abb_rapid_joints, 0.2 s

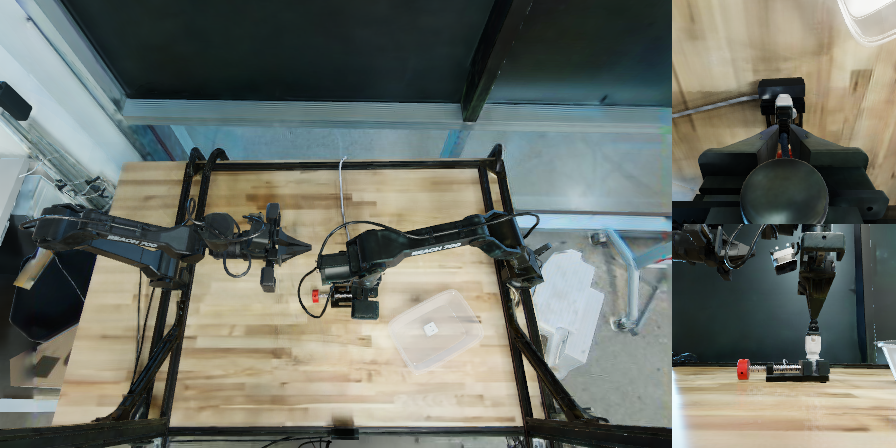R joints 7 121 109 -76 1 10, 413 51 119, 4 -1 -100, 5 100 -1, 10. Camera 466 307 1031, 1 -42 -91, -100 0 -1
MoveAbsJ [7.4,121.3,108.7,-75.5,0.9,10.1], vmax, fine, tool0;
g_MoveTo 10.2;

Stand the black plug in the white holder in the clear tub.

MoveAbsJ [7.4,121.2,112.4,-79.1,0.9,9.8], vmax, fine, tool0;
g_MoveTo 0.0;
